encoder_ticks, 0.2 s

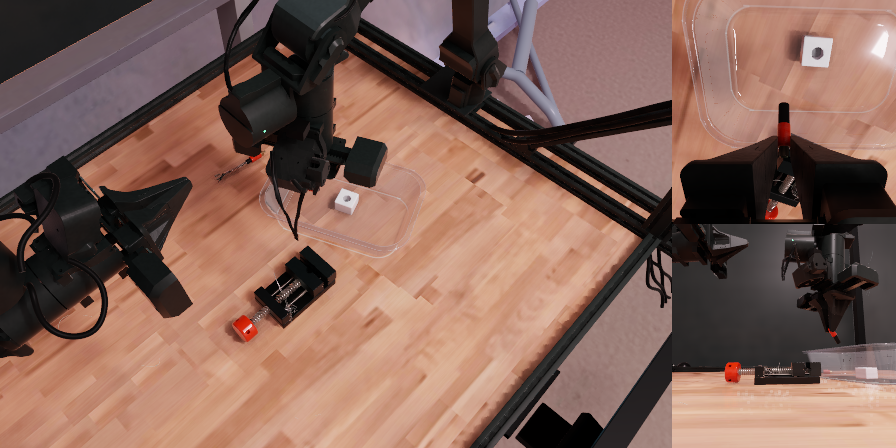R joints -2 106 87 -67 -3 -27, 361 -5 105, 7 4 -100, -42 91 1, 9. Camera 684 355 735, -40 -39 -83, -70 72 0
2024,3257,3037,1289,2015,1741,9

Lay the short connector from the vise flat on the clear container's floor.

2029,3376,3119,1160,2101,1763,0
